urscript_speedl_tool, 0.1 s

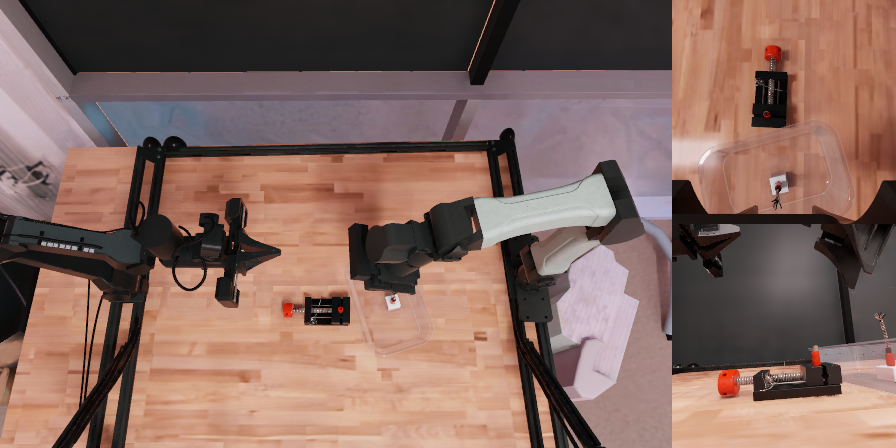R 113 907 266, -43 90 -2, -3 1 100, 46. Camera 1081, 1 92 38, 100 -1 0

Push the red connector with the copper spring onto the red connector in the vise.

speedl(in_tool([-0.019, -0.015, 0.045, 0.00, -0.25, -0.01]), a=5)
rq_move(93)
